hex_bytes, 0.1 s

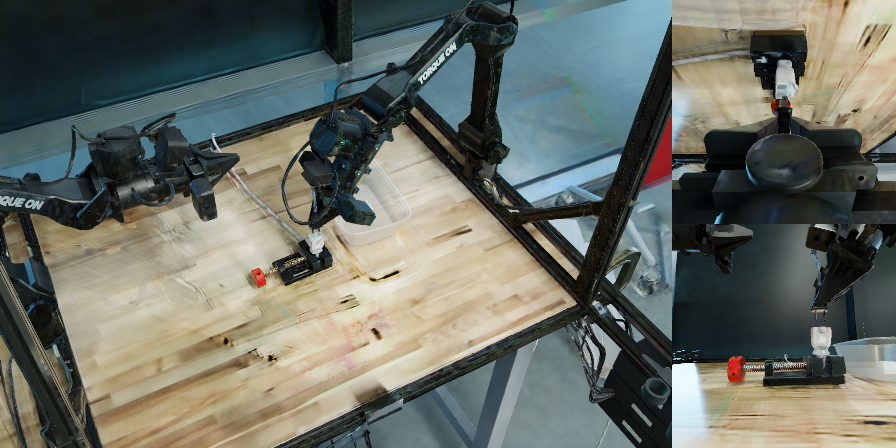R -33 917 919, -50 82 -28, 48 -1 -88, 12. Camera 1034, 0 71 70, 100 0 0

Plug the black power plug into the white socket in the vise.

8008008007F68037FBFFF
